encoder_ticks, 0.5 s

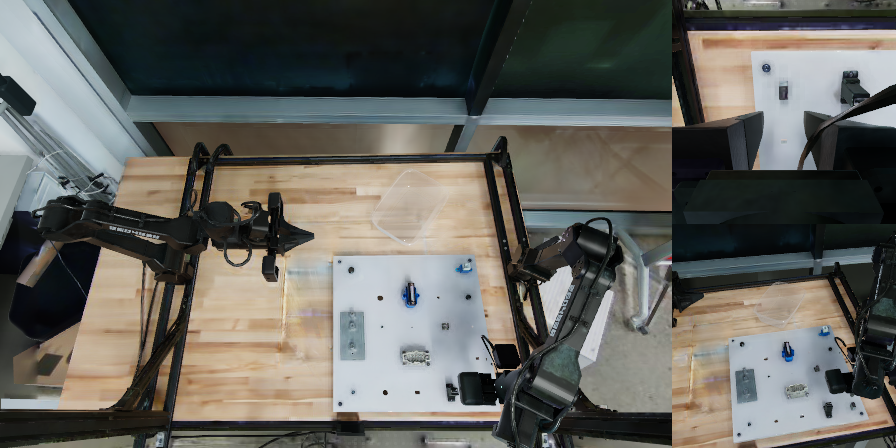R joints 63 104 85 -71 0 153, 152 300 118, -1 1 -100, 100 0 -1, 31. Camera 469 335 1022, 2 -43 -90, -100 0 -2
2765,3226,3012,1241,2046,3791,31

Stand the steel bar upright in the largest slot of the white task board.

2765,3227,3060,1195,2046,3791,32
